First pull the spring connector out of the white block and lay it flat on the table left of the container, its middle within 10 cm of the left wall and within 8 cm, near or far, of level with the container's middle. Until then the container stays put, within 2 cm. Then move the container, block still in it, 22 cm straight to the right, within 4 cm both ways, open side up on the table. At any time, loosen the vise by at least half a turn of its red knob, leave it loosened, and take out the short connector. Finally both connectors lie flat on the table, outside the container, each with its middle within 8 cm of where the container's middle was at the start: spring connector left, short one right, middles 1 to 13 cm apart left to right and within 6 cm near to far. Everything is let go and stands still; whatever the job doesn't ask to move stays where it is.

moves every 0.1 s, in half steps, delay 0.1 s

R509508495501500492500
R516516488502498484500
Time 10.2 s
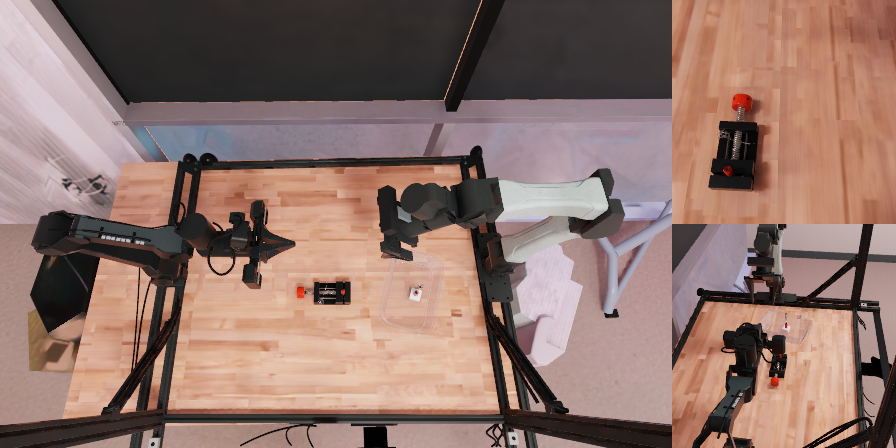C567 R525708329429571499497499600074

R529530477504496470500
R544550469504494454500
R558572469507494442500
R568584472508494435500
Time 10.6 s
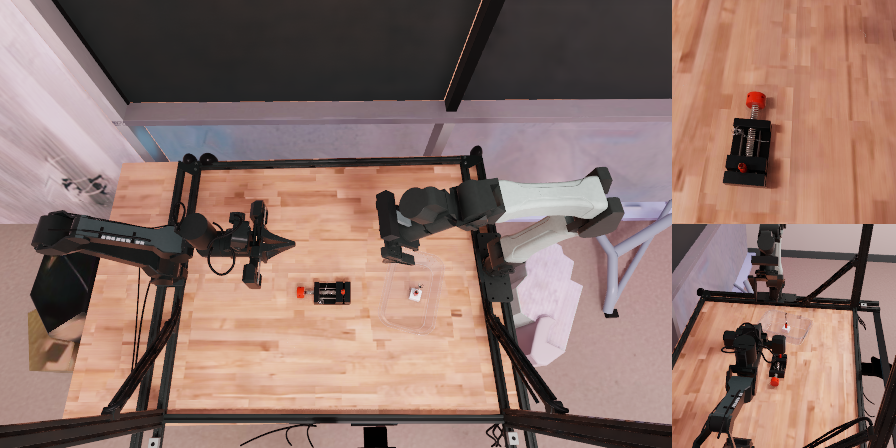C567 R525707324433574496493499600074

R576582475510496435494
R576576475510496435494
R575570477510496437500
R575566477510494437500
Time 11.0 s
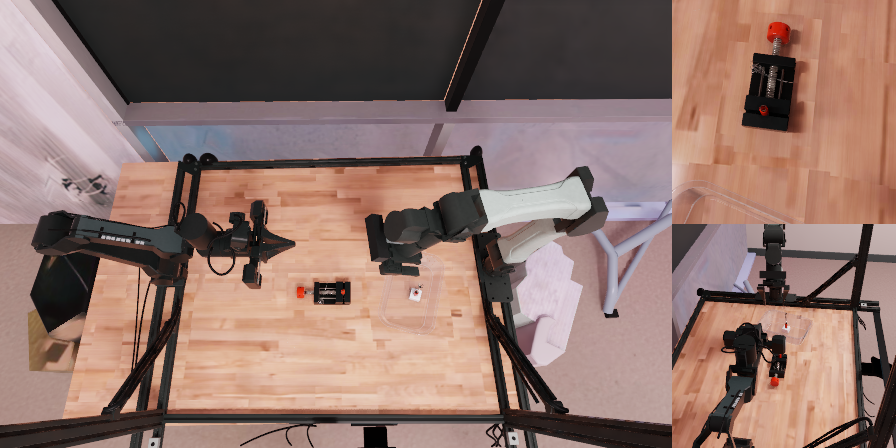C567 R532716318453588495487499599067

R577564477512494437500
R578562475512494437500
R564546486510496451500
R560540487510496453495
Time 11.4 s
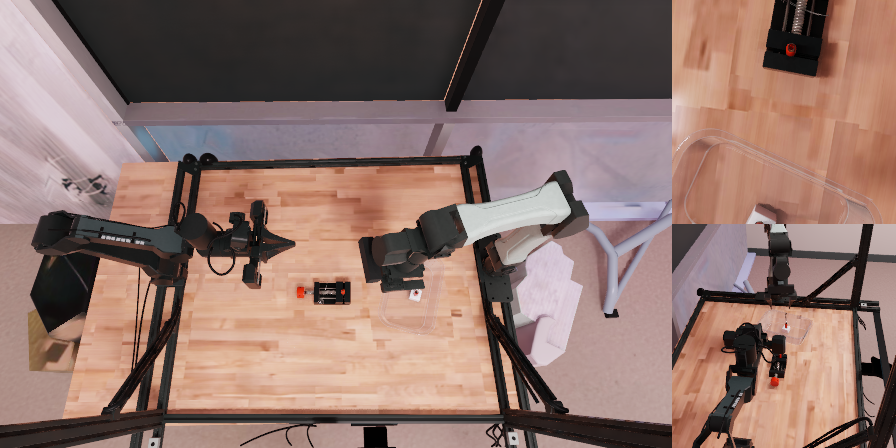C567 R539723313475597496482499598068

R556534489507498457495
R554534485507496457500
R548532490507496463500
R547526494506498467500
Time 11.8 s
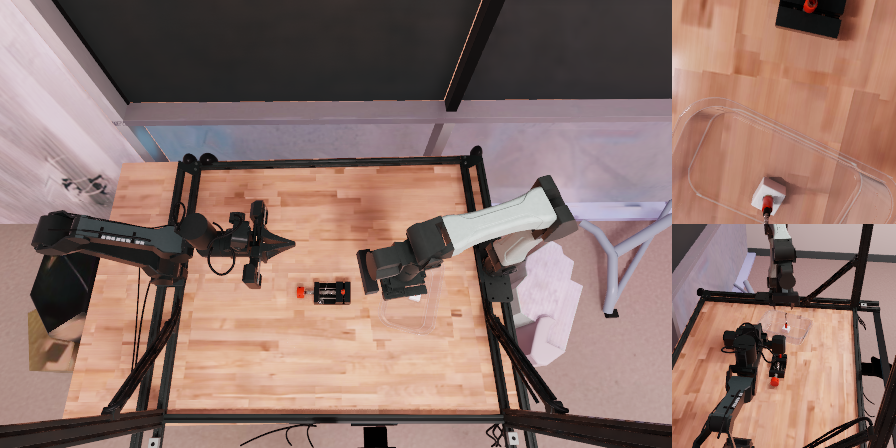C567 R543727311488599499480499598062

R543522493506498468500
R541522491504498468500
R540524489504496468500
R540522489504498470500
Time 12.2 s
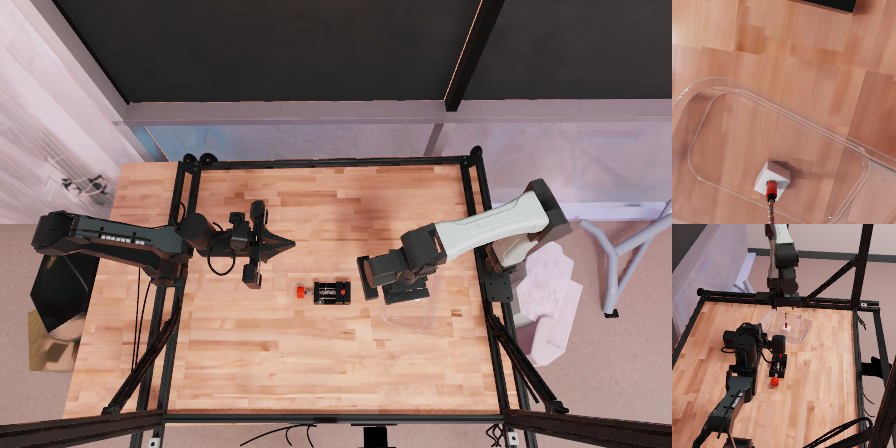C567 R546729311496600501479499598062

R539520491504498470500
R539518491504498470500
R535516494503498474500
R531512496503498478500
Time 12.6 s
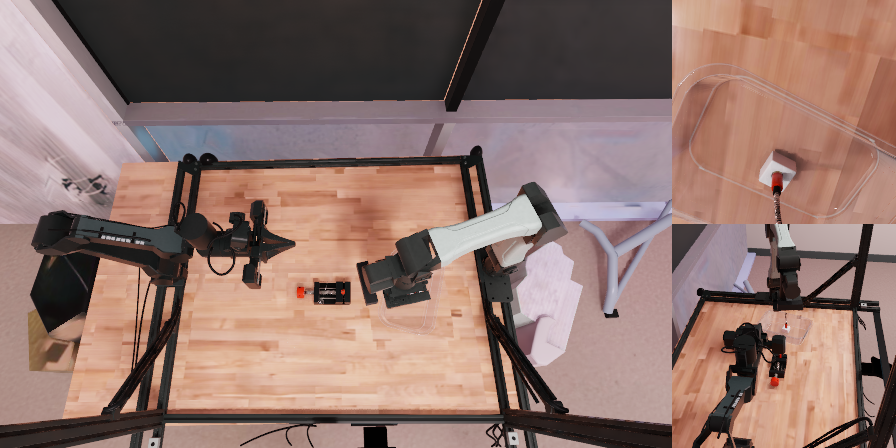C567 R547731310502600502478499597062

R527510495502498480500
R527510497502500482500
R527510497502500482500
R527510497502500482500
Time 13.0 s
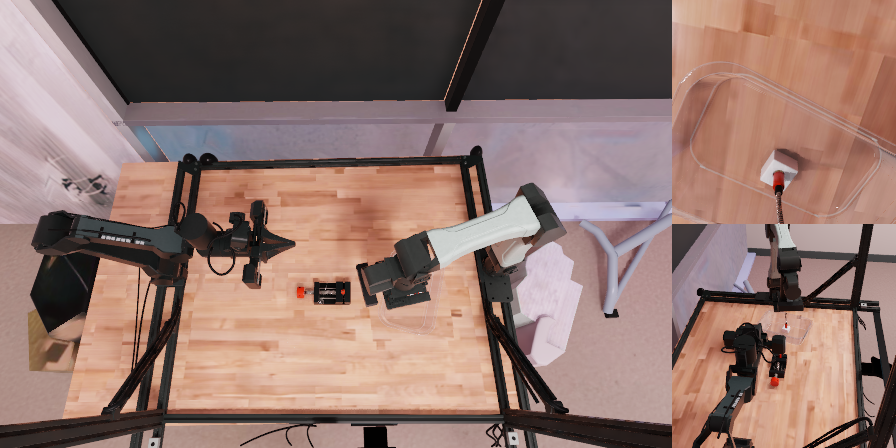C567 R548731309503600502477499597062

R523508497502500484500
R516506498501500488500
R510502499501500494500
hold
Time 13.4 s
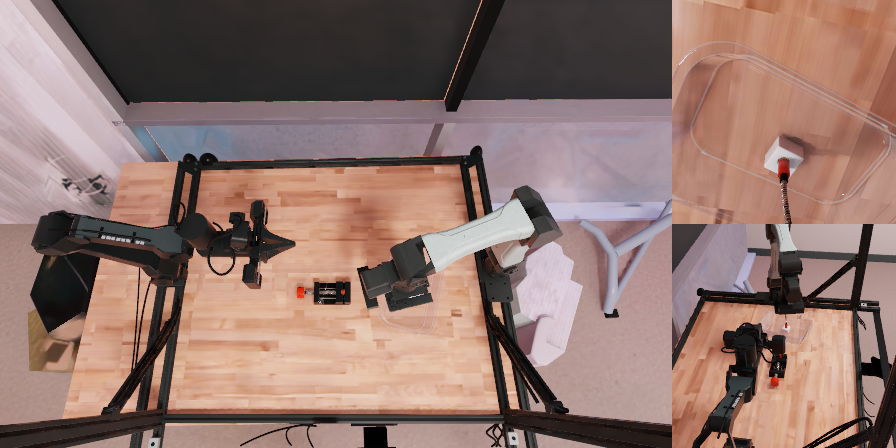C567 R551732309510599503477500597062

hold
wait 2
R496516500500500496500
R496532498501500490500
R494558497504500482496
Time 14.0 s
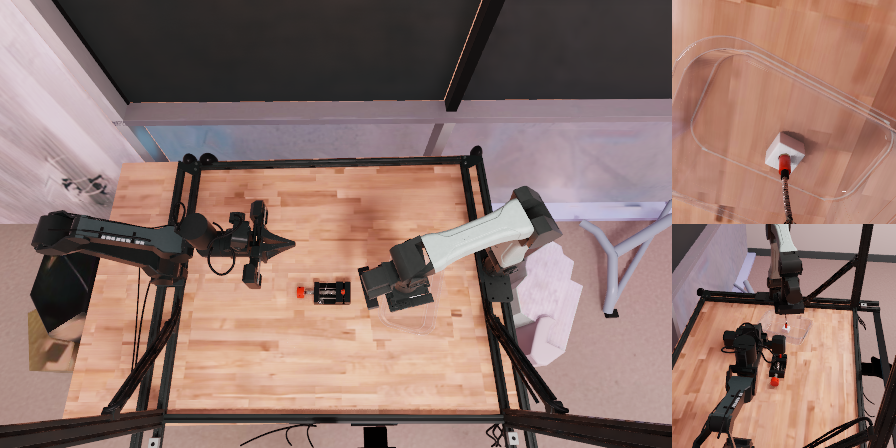C567 R551733309512599503477500597062

R492576497505500478500
R492560497502500486500
R494558499501500488494
R494554499501500492493
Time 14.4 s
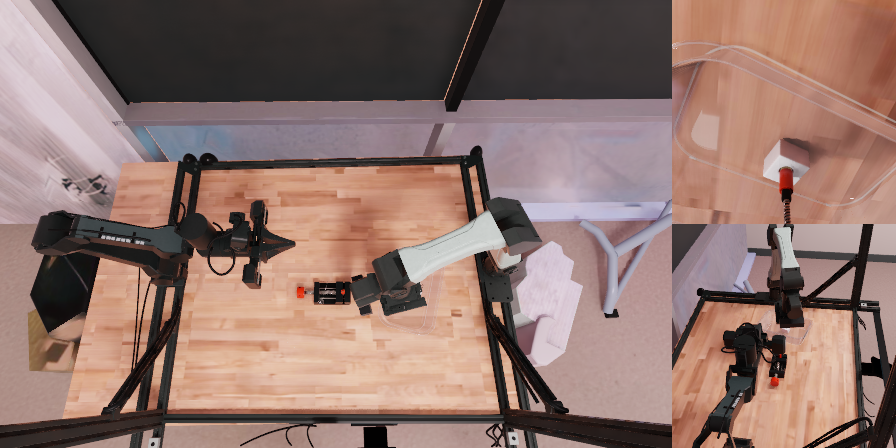C567 R552741309524597506477499597057

R496558500501500490500
R496550501501500494500
R496542501500500498487
R494538501498500500487
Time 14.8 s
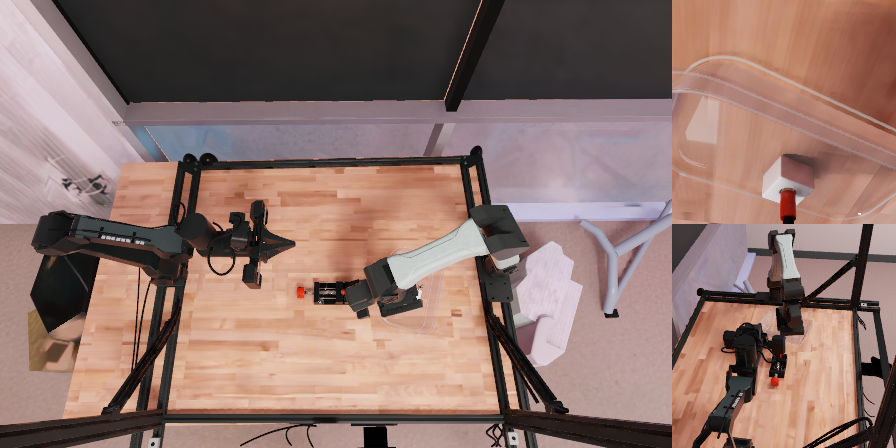C567 R552747309531595508477499597046

R496538501
R498540502500500500500
R496534503
R494532503498498504490
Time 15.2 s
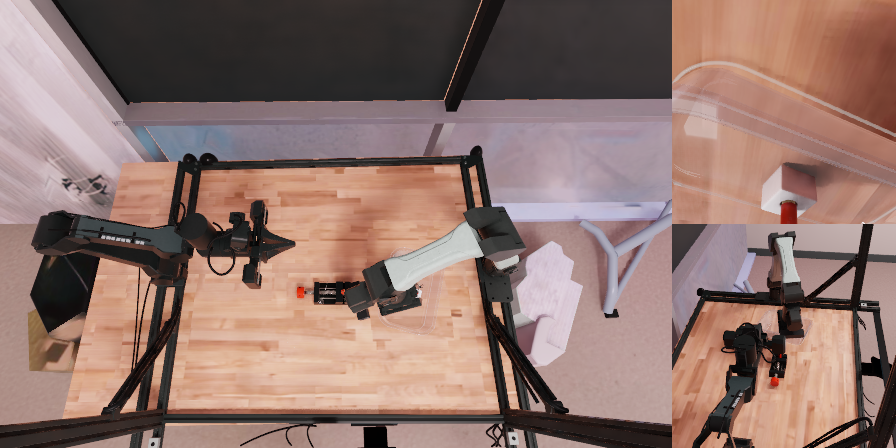C567 R553750309533594508477500597039

R494532501498498504490
R498532504
R496530501
R496528501
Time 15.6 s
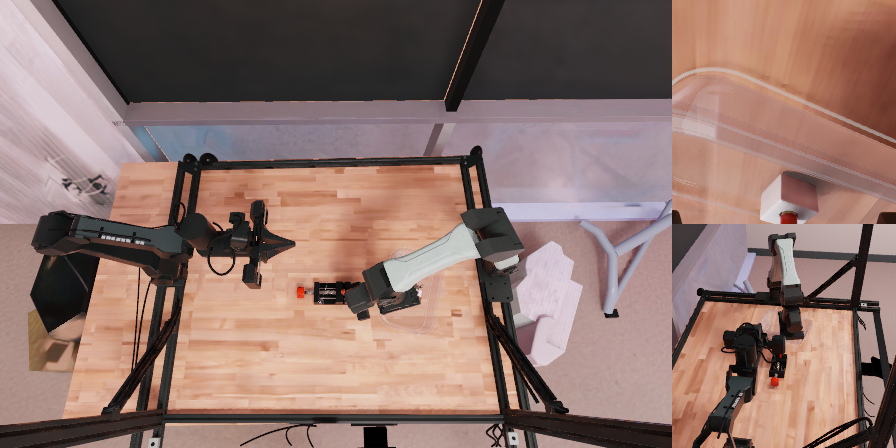C567 R553752309534594508477499597030

R494524501
R494522501
R494520501
R494520501
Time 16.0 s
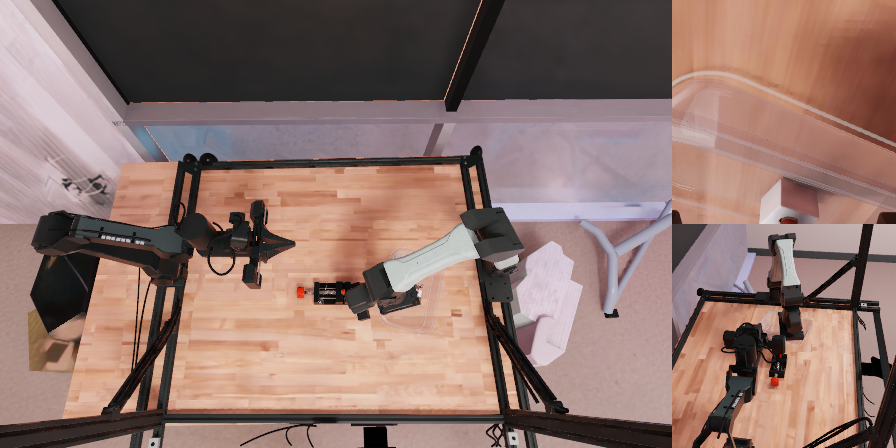C567 R553753309533594508477500597030

R494516501
R494510501
R496506501
hold
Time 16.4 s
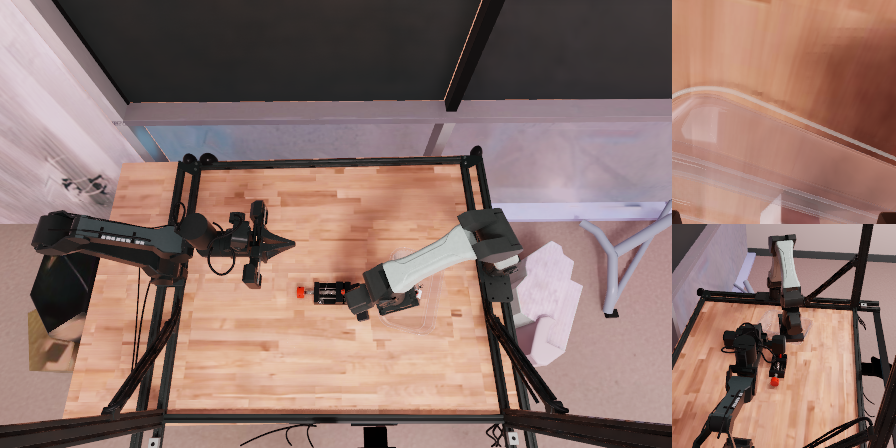C567 R553755309532594508477500597030

hold
hold
hold
hold
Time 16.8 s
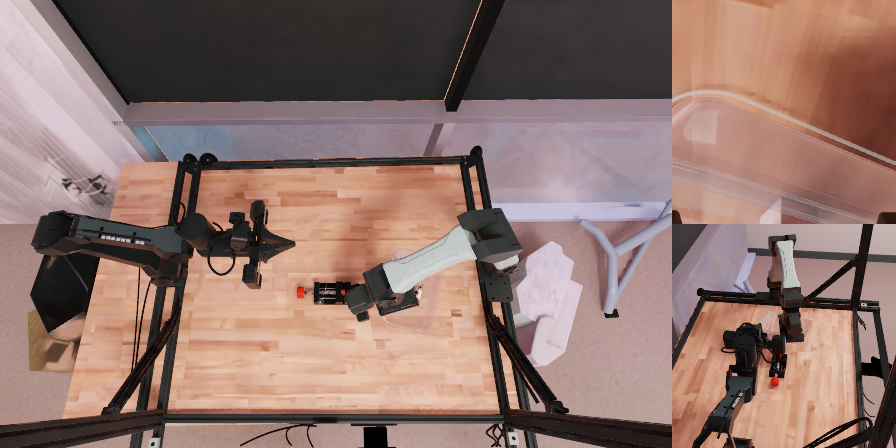C567 R553756309532595508476500597030

hold
hold
R502498500500502500470
R502498502502502500470
R502498500502500500484
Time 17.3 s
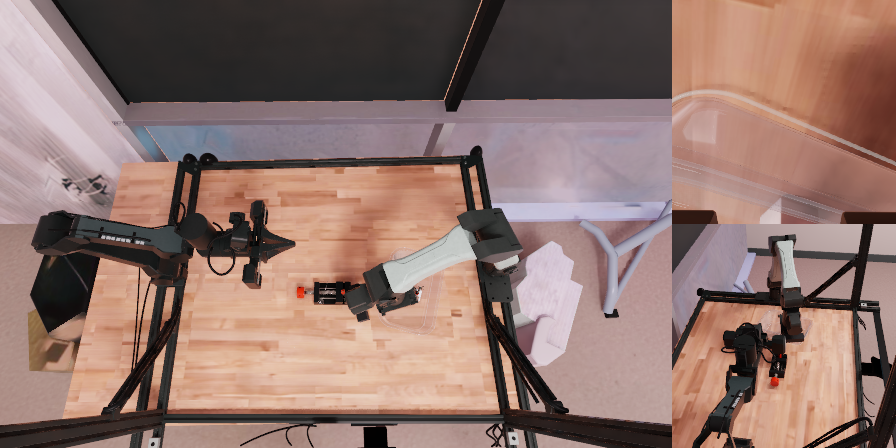C567 R553756309532595508476500597015

R500498500502500500491
R500498502502502500491
R500498502502502500491
R500488502
R500478502
R500454502499500510491
R500432502498500520491
R498418502495500528491
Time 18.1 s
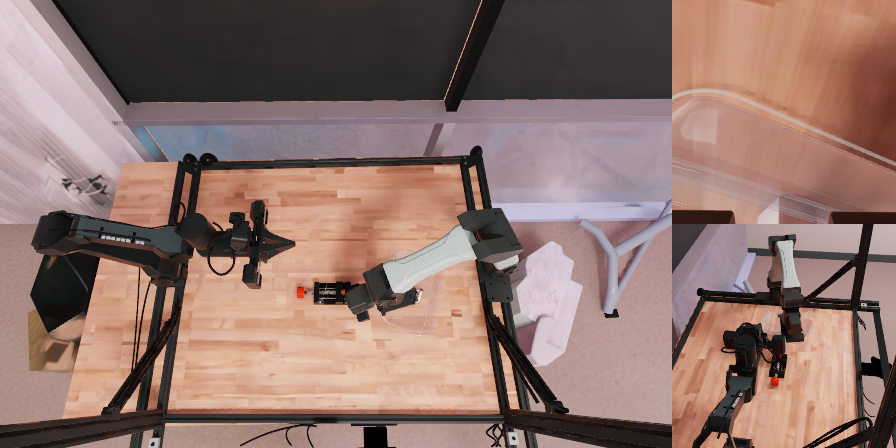C567 R553755308531595507476500597009

R501418504494502530491
R509444505498502518491
R513470506
R513486506
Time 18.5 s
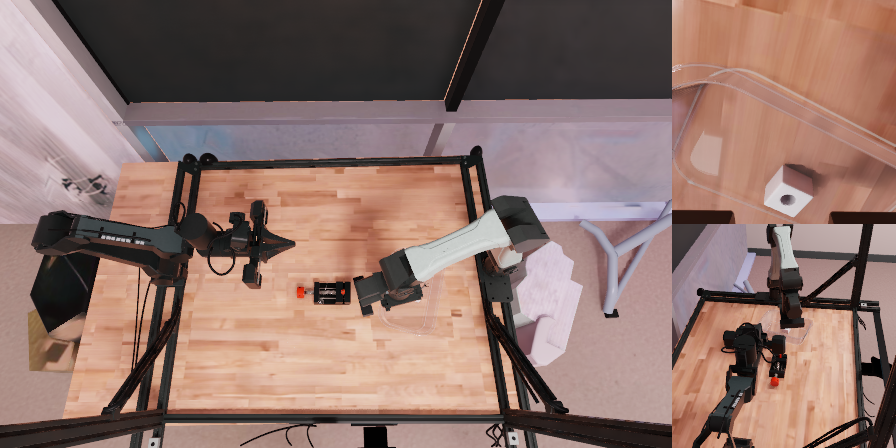C567 R551745308516599502476502597008

R513488506
R511488505
R511488505
R509488505
R507490505
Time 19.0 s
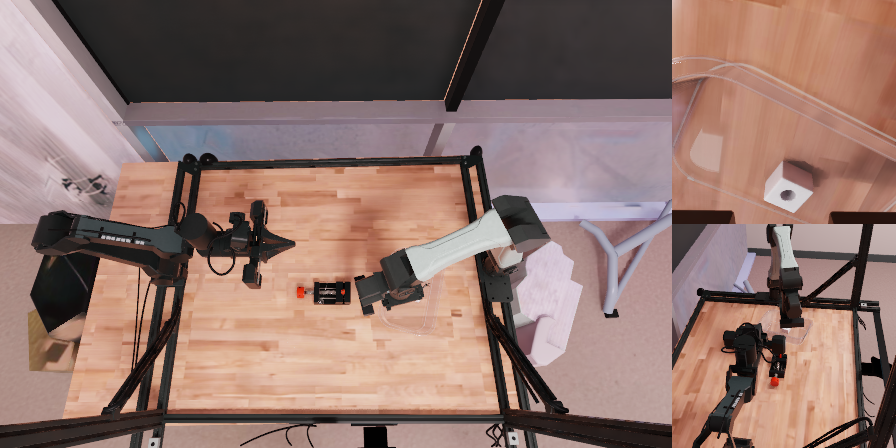C567 R552745308517598503477501597008

R504490502
R502494502
hold
hold
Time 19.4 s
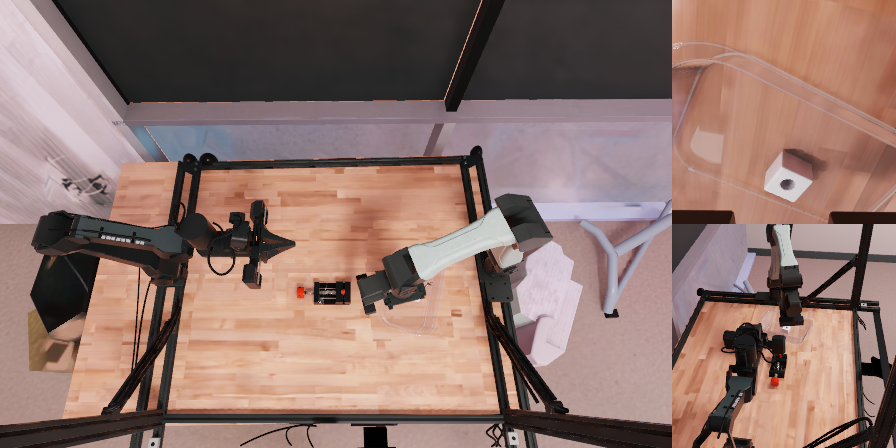C567 R553744308517598503478501597008

hold
hold
hold
hold
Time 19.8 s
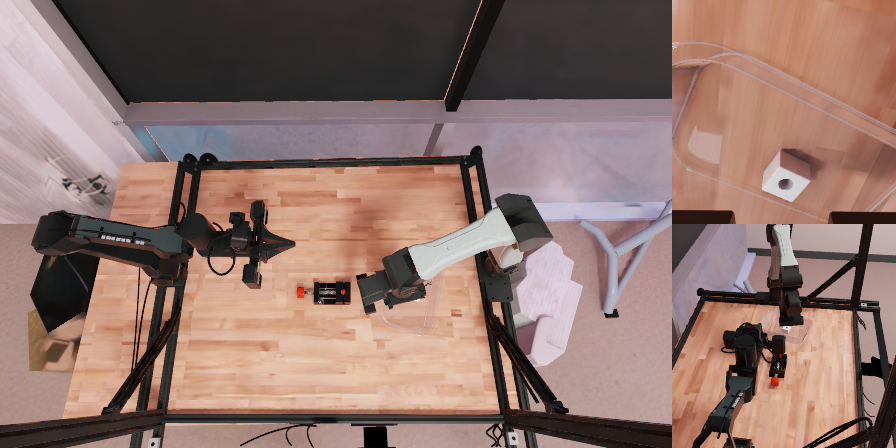C567 R553744309517598504477500597008

R496494487501508508492
R495486475502516516492
R490476454500522530492
R481472441499526542492
R474478432498528548492
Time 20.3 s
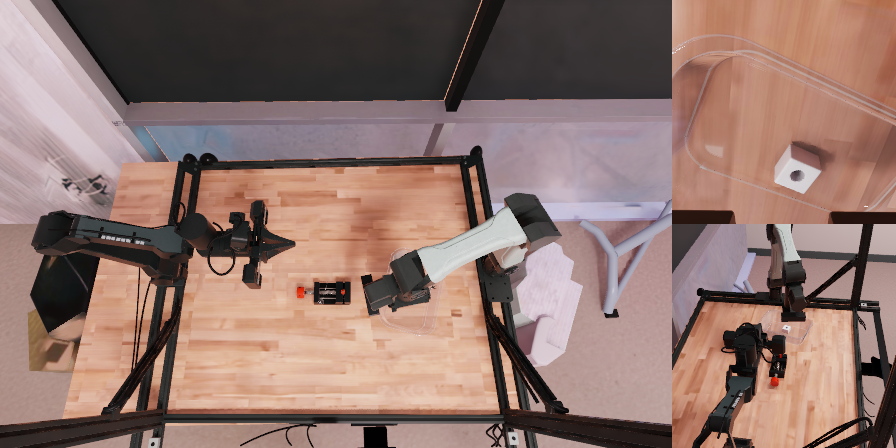C567 R554741306513599505481498598008

R465486429497530552492
R461498427497532552492
R457502424495532554492
R455502422493532556492
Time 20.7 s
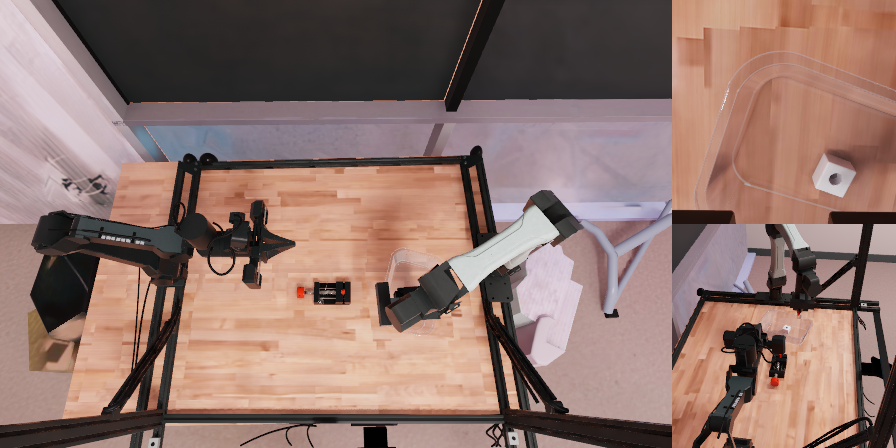C567 R554738295489599506493493599008

R452500419493532558492
R450498419491532557492
R450500419491532559492
R453506428491530557492
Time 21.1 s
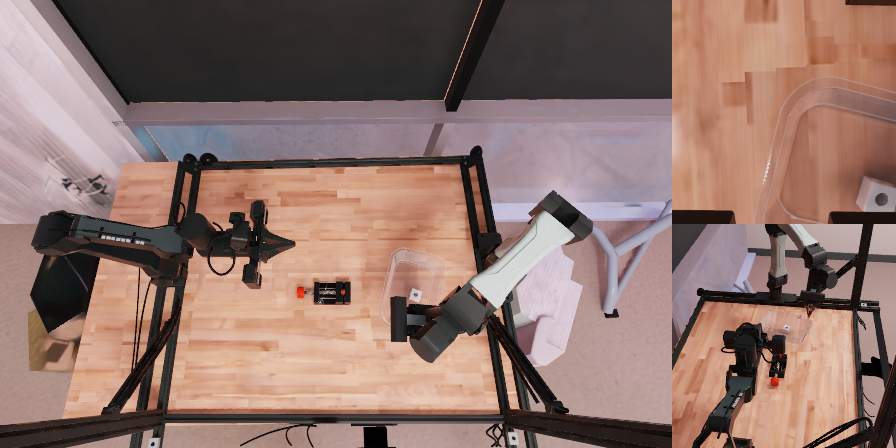C567 R552738284467594509504492600008

R456510434491530557492
R458522446493522558492
R460532453495514558492
R462548465499510558492
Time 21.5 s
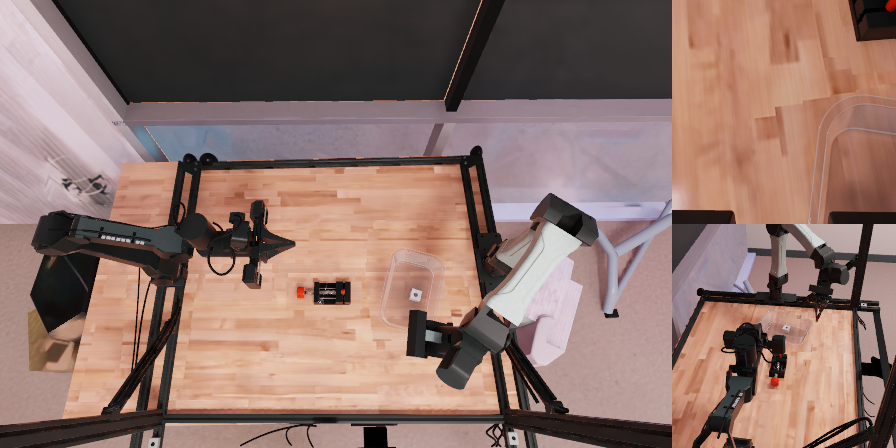C567 R551741276445583513513494599008

R462554469499508558492
R461556471495506554492
R465554471494504548492
R468544470491504541492
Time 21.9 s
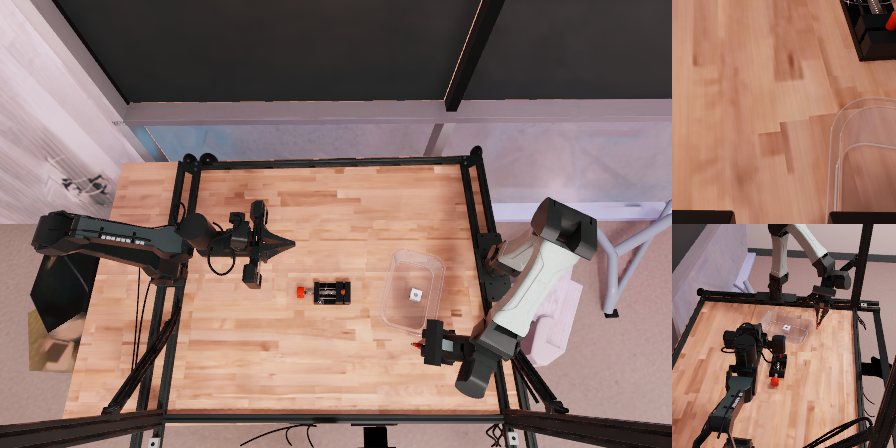C567 R550750275429569516514492599008

R470526468490504531492
R474520468487502521492
R479520471488502513492
R487526478491502507492
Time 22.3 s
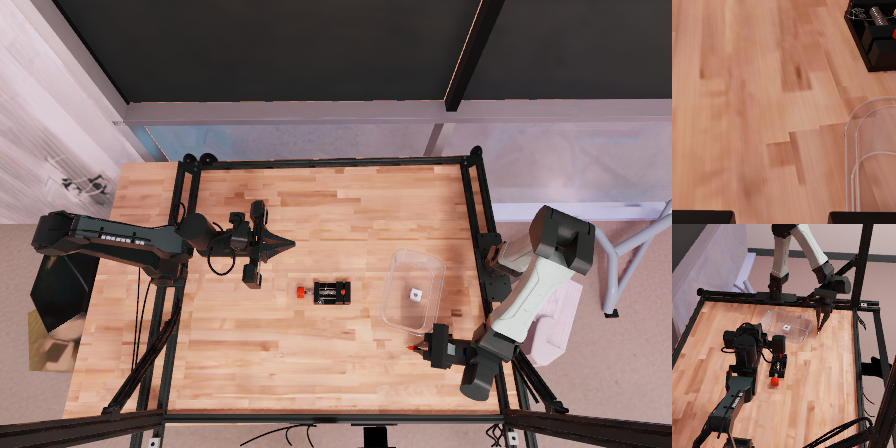C567 R548755273420558515515496599008

R492532483496500503492
R494532483
R496530485
R494528485
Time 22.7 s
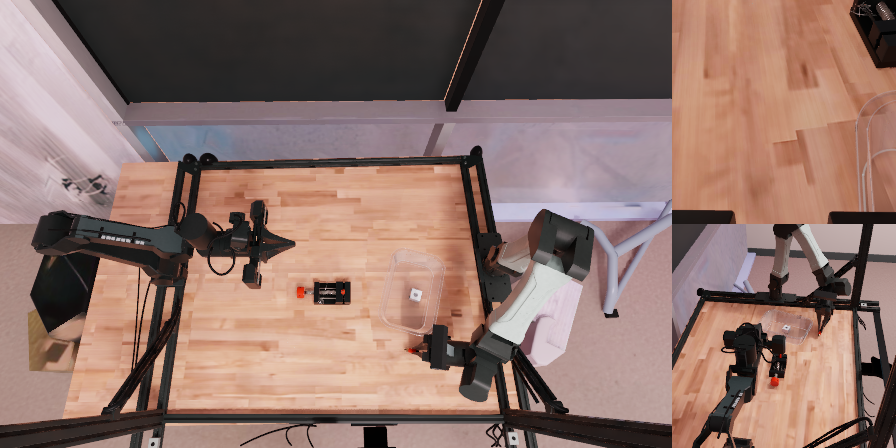C567 R548757272419557514515498599008

R496528487
R493524489
R495522489
R493518489
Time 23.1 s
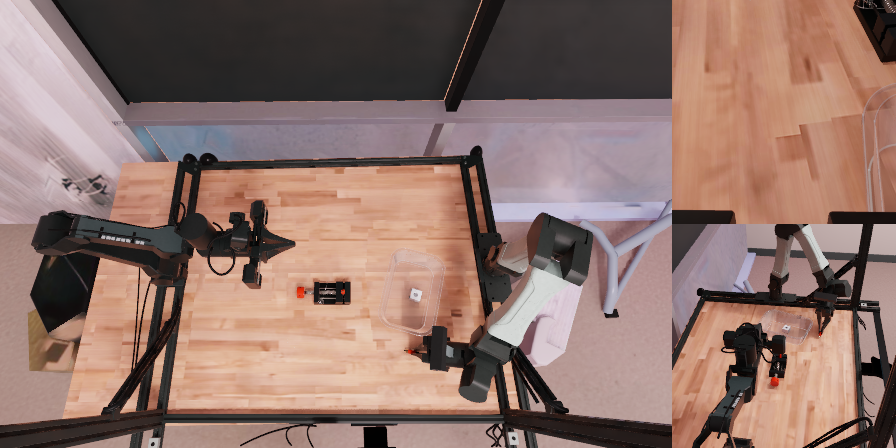C567 R548759272419557514515498599008

R493516491
R495516491
R495516491
R497514494
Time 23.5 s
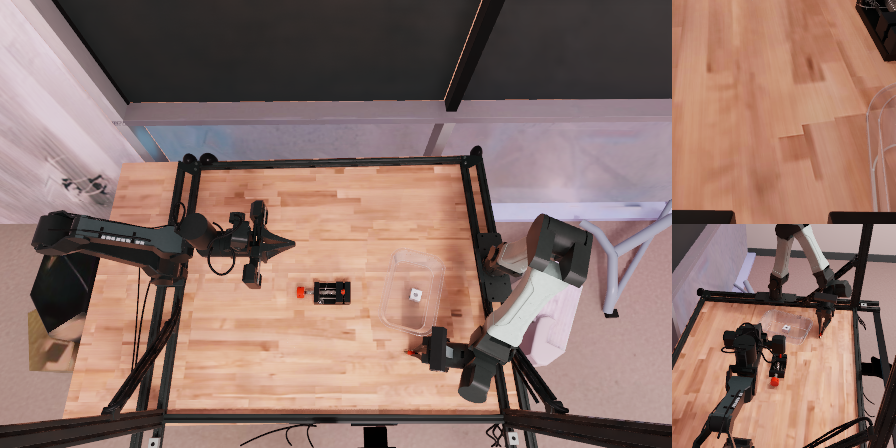C567 R548760271418556514515499599008

R497506496
R499502496
hold
hold
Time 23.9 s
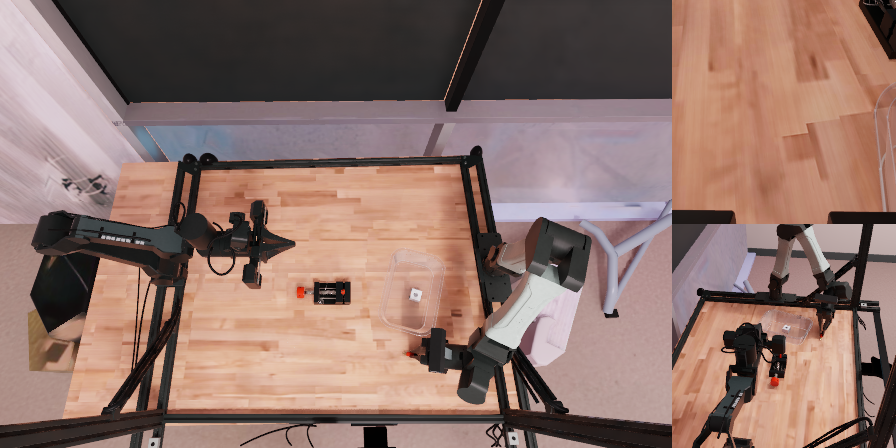C567 R547761271418556513516499599008

R502502502500500498516
R502502500500498498516
R502502500500498498515
hold
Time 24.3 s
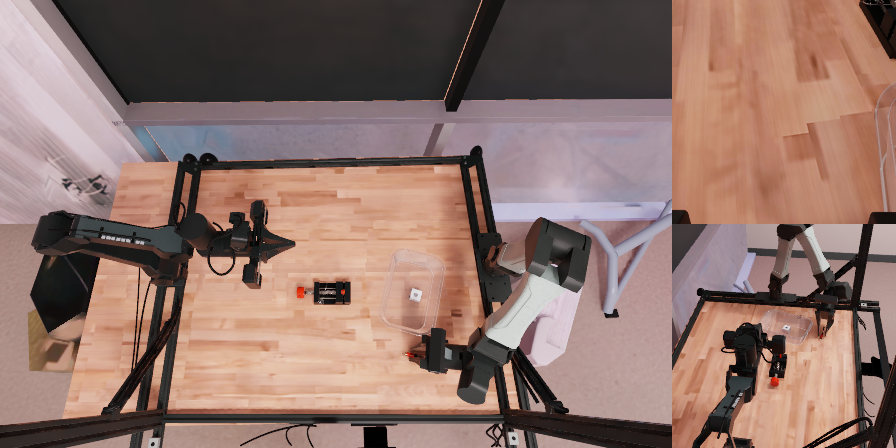C567 R547761271418556513516499599025

hold
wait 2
R505494495498500488500
R509486491495500475500
R511468491495502463500
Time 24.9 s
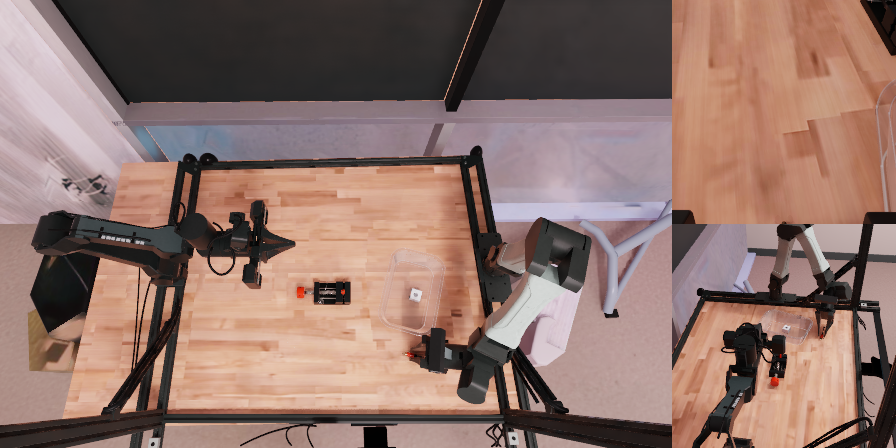C567 R548762270419558513515499599024

R507448493496506455500
R508434501496508453500
R515432510500508450500
R523438523503506446500
